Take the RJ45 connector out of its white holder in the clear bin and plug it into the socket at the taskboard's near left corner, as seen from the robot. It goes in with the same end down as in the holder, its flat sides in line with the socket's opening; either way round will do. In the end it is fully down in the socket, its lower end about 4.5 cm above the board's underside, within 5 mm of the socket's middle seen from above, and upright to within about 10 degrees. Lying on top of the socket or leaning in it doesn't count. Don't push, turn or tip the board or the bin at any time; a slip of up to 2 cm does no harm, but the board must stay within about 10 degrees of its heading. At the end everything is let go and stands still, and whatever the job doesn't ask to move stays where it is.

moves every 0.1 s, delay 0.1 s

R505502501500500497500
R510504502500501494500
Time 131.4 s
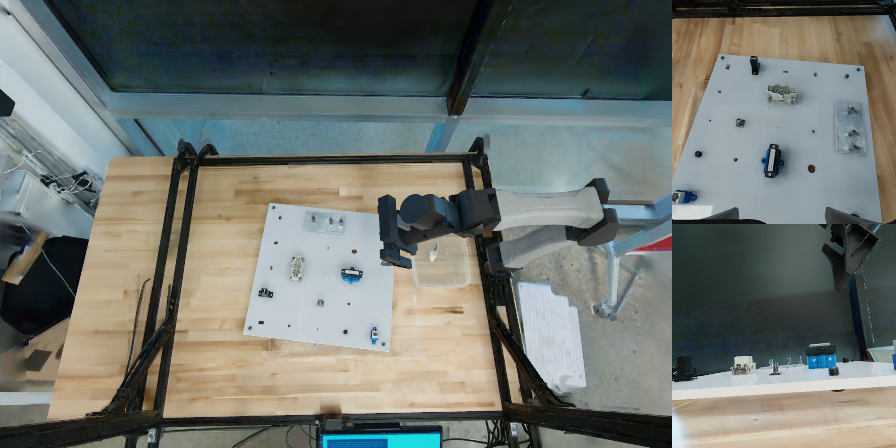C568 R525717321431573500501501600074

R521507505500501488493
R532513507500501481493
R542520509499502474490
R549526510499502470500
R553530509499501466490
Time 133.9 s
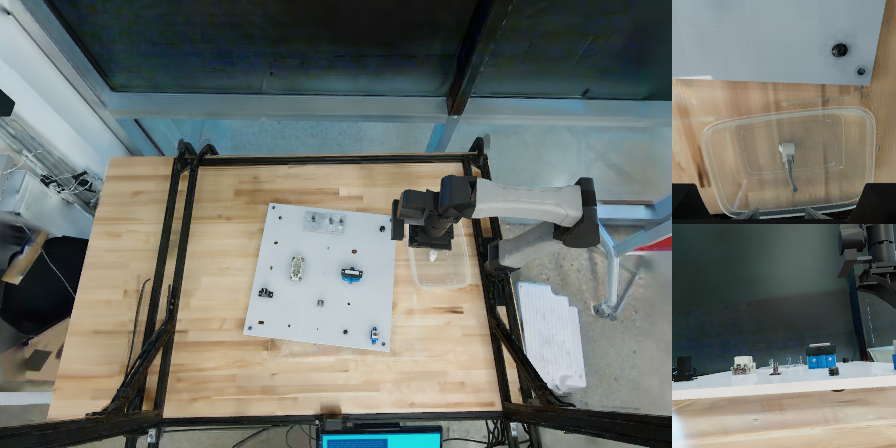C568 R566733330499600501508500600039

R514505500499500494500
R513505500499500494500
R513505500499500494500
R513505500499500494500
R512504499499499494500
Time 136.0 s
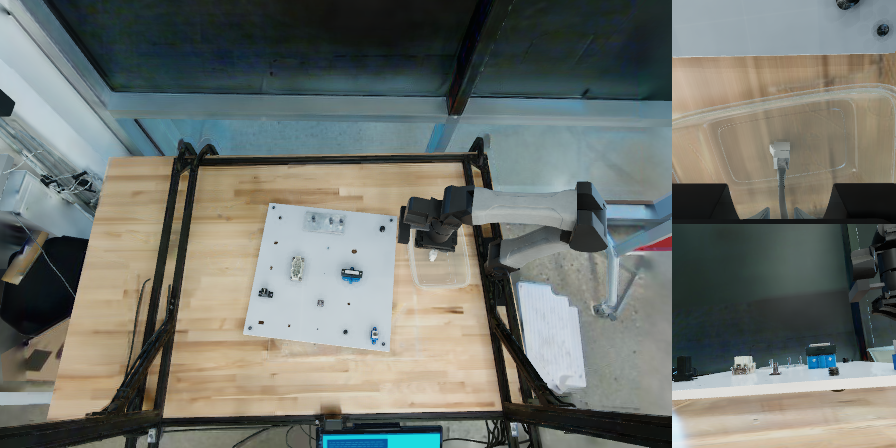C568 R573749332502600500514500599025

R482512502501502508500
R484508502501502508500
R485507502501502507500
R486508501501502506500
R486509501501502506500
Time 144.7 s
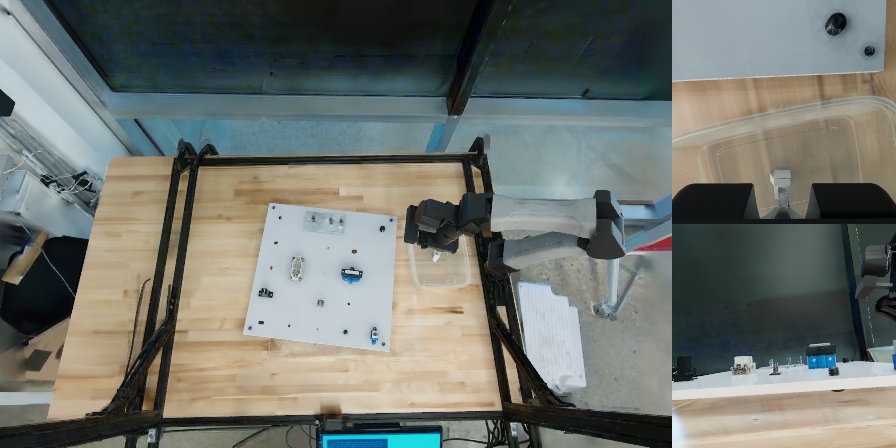C568 R570752332483598504517499599007

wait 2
R500492500500499501493
R500484500499499502493
R497469497498499503493
R491455495497499505493
R480458485495499507493
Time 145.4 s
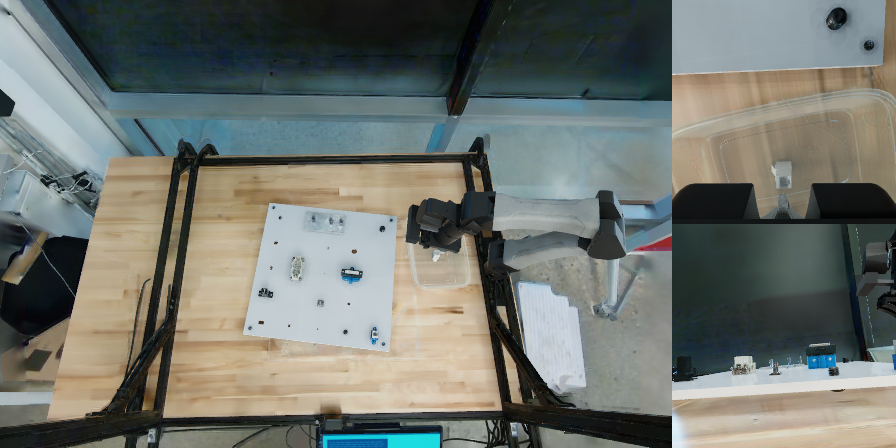C568 R570746332483598503516500599007

R475468475493499507493
R477481469491498504493
R475490466491500503493
R470492465491501504493
R466493464491501506493
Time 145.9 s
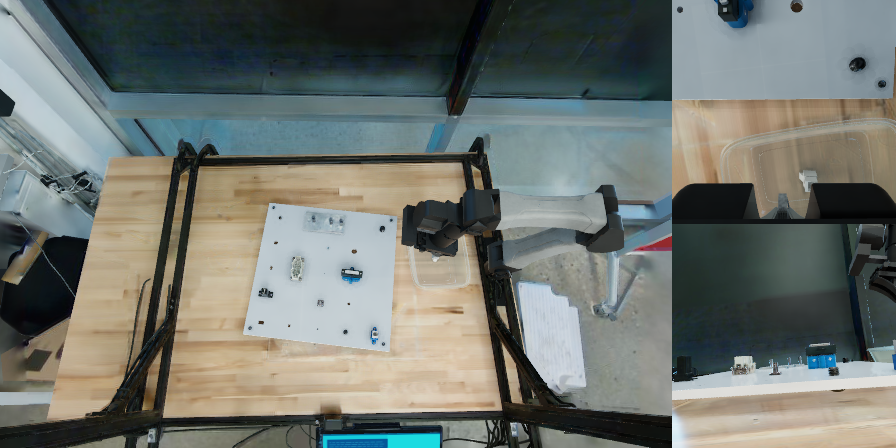C568 R563739323478598497513506599007

R459492464491502509493
R453491464491502511493
R450491463491502512493
R448490462491502512493
R448490461491502513493
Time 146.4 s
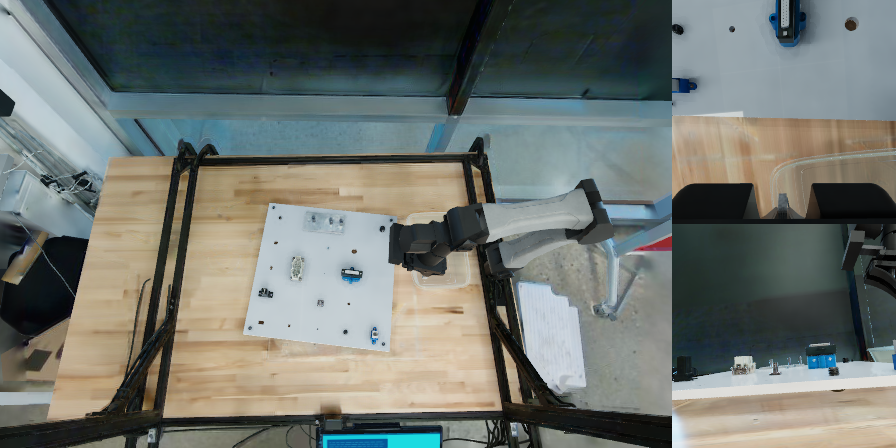C568 R553739309476596488511515598007

R449490461490501512493
R450490461490501512493
R449489460490501512493
R450489460490501512493
R450490459489500513493
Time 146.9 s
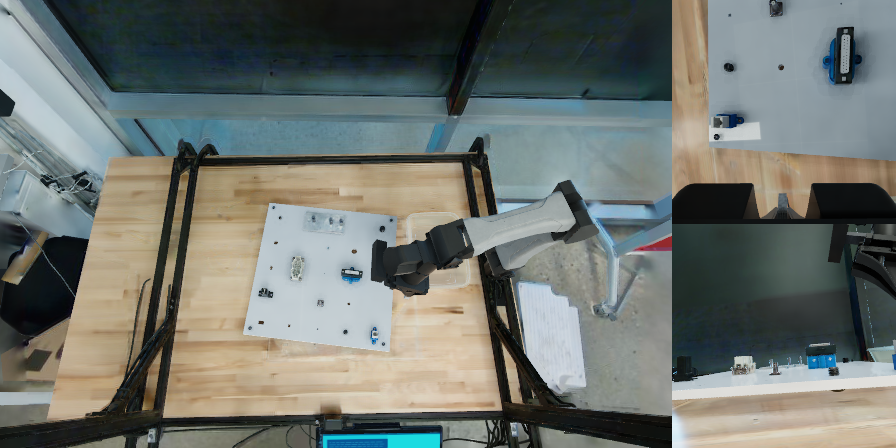C568 R542739297471594482510522597007

R452491461488500513493
R456492464489500512493
R464491473491500511493
R468494476492500509493
R471496479494500508493
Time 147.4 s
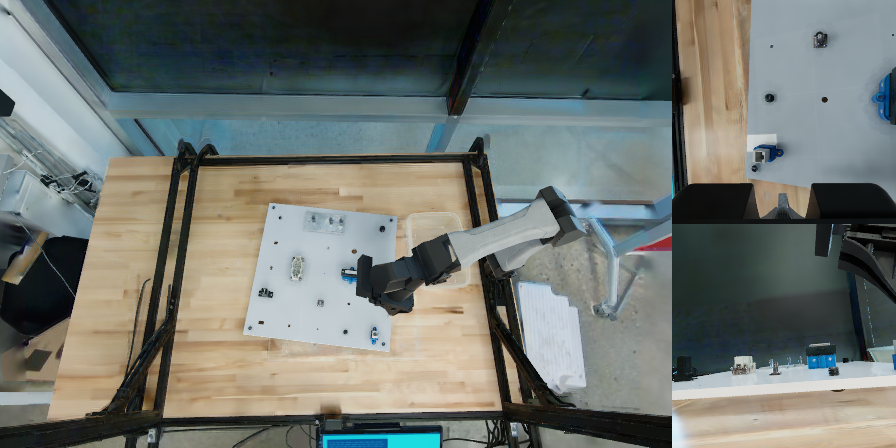C568 R532740286465590475508530595007

R472499480495500507493
R474499481495499507493
R476497484496500507493
R478495487496500507493
R479496488496500506493
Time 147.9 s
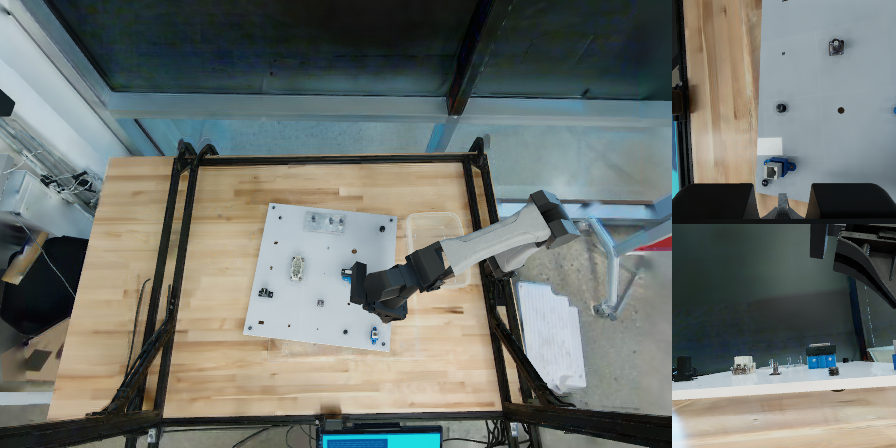C568 R528742282463589473508532594007

R480498489497500506493
R480500488497499506493
R481501488497499506493
R482500490497499506493
R484499492497500505493
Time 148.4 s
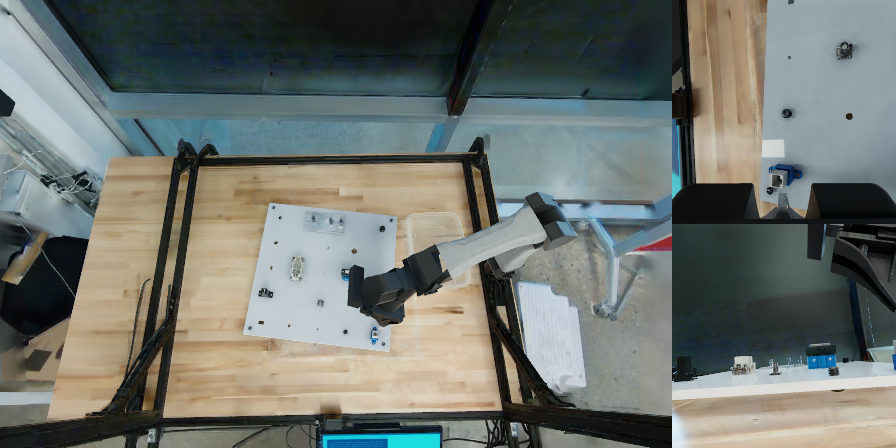C568 R526743281462588472508533594007

R486499493497500505493
R487499494498500504493
R488499494498499504493
R489500494498499503493
R490499495498499503493
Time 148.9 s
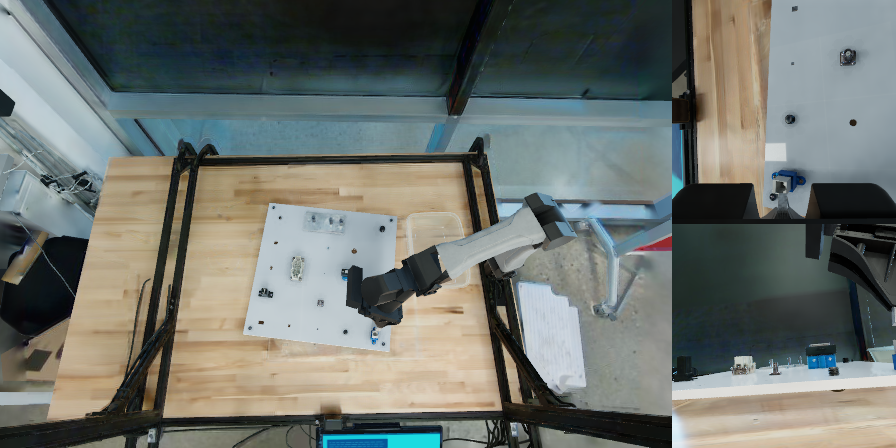C568 R525743280460587471507534594007

R493498496498499503493
R495496497
R497497498
R499498499
hold
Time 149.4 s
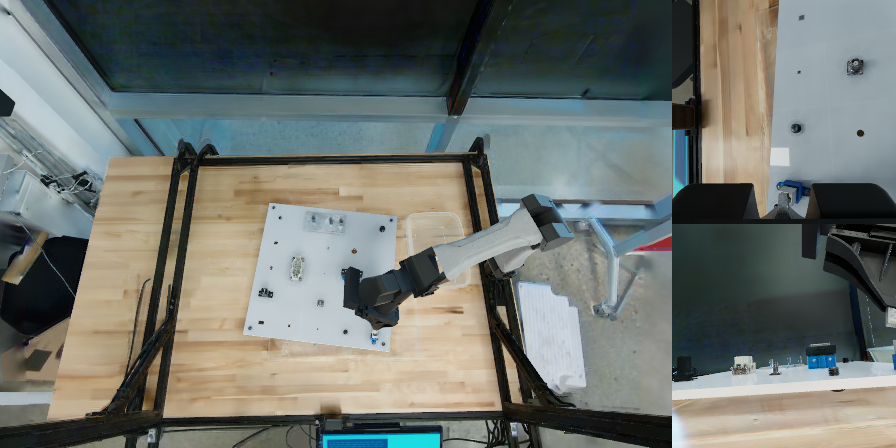C568 R522743279458586470506536593007

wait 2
R501501499
R501503498
R502504497501499499493
R503506496
R502507497
R502508499501499497493
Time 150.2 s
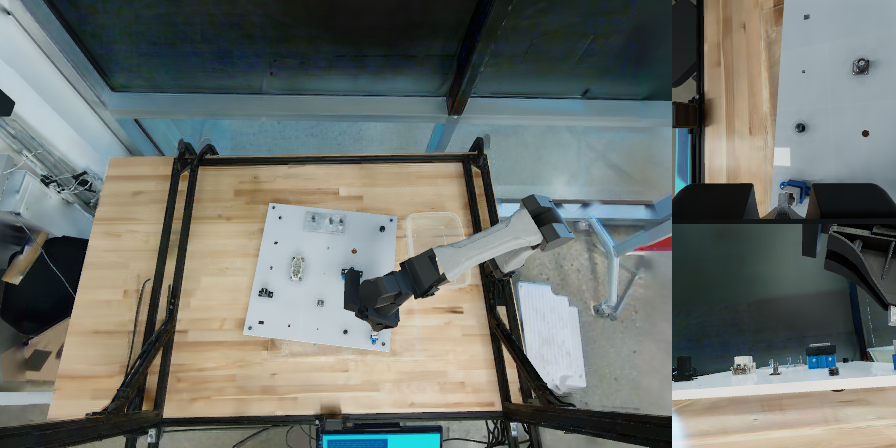C568 R523743278458585469505536593007

R501509500501500497493
R501509501501500497493
R501507501
R501506501
R500506501
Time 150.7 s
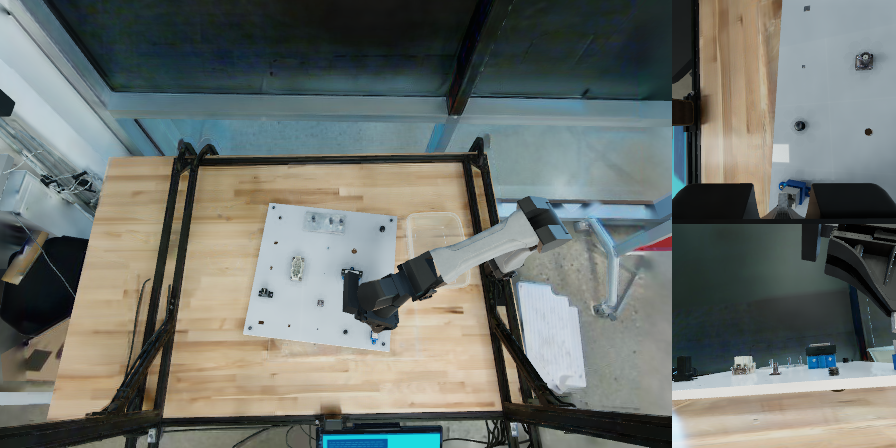C568 R523745277460586469505536593007

R500507501501500498493
R501507501
R501506501
R501503501
R501503501
R501503501
R501503501
R501502501
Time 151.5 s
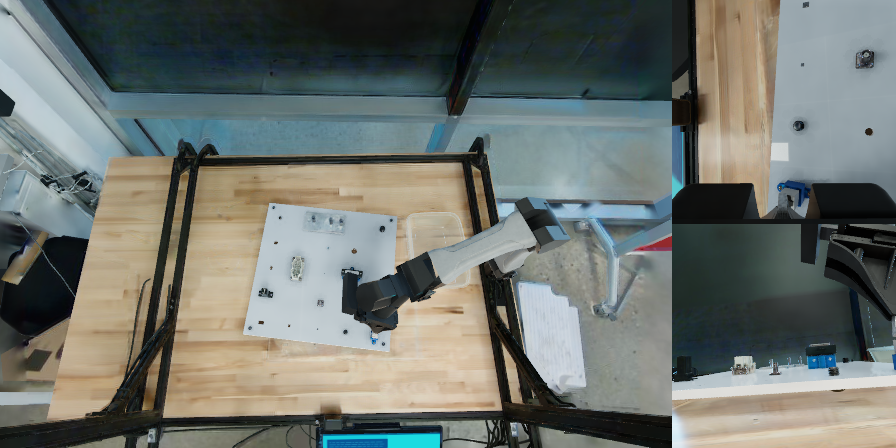C568 R523746277461587469505535593007

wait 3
R503501502
R506502504
R507504504
R509505505
R511506506
R511506506
R511506506
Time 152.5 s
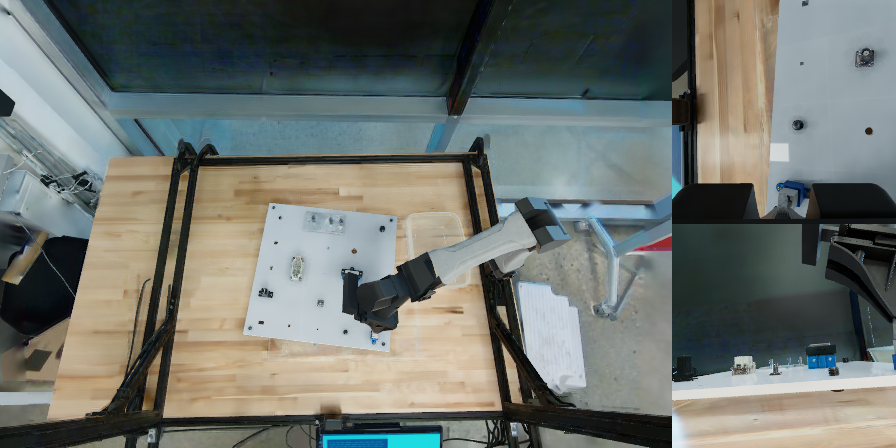C568 R523747277460586469505536593007

R511506506
R511507505501500497493
R511508505501500497493
R511507505501500497493
R511507505501500496493
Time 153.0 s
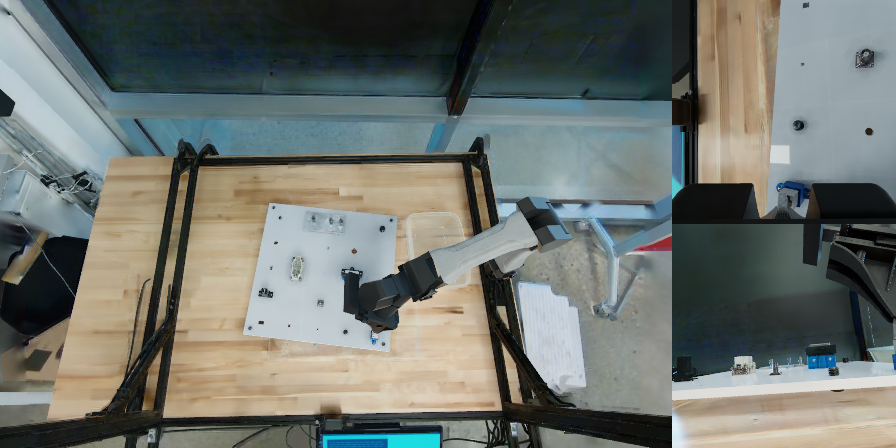C568 R523747277459586469505536593007

R511507505501500496493
R511506505501500496493
R500500500500500500493
R500500500
hold
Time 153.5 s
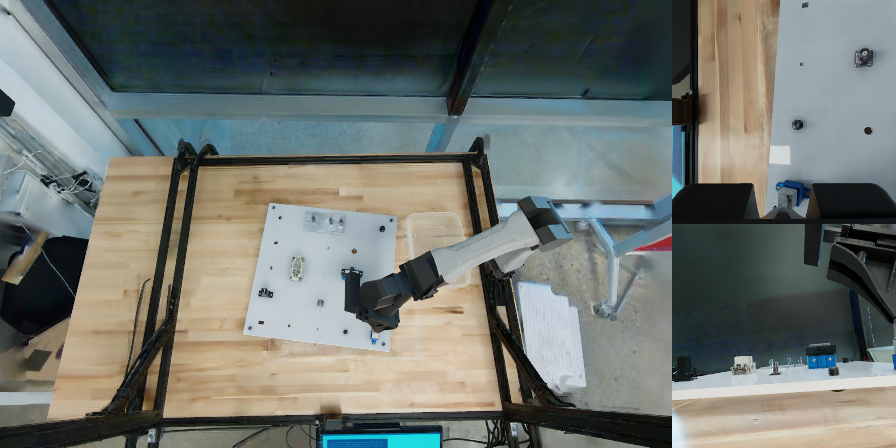C568 R523747278459586468505537593007

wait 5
R503500502
R505501503
R506503504
R509502505
R511502507
R510502506
R509501505
R508502505
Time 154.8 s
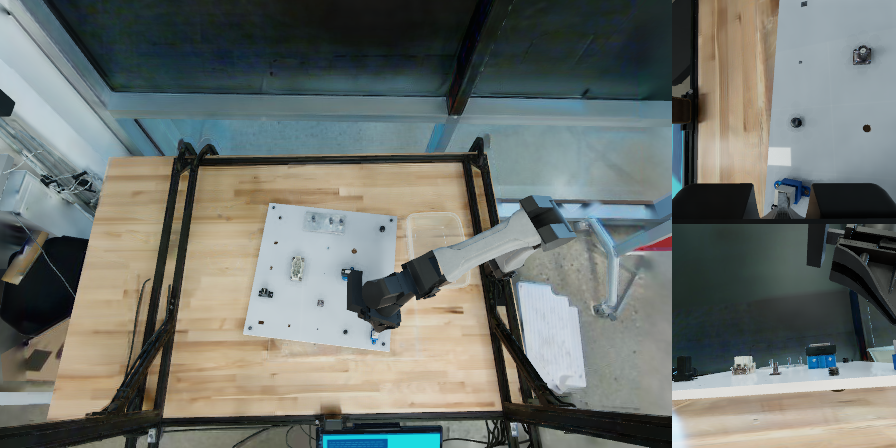C568 R524747278458585468504537593007

R508503505
R508503505501501497493
R508503505
R508503505
R508505505
R508506505
R500500500500500500493
hold
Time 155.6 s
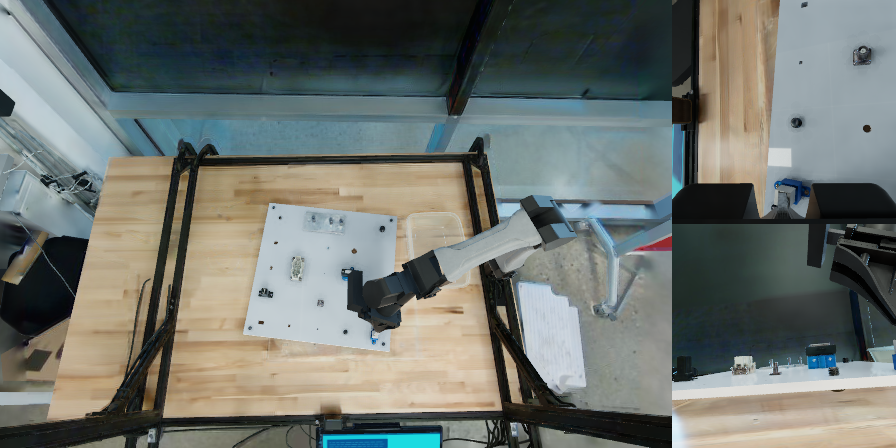C568 R524748278458585468504537593007

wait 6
R501501500
R501504500
R501506500503500497493
R501508500504500496493
R501509501507501493493
R500509501510501491493
R501510500512501490493
R501510500513501490493
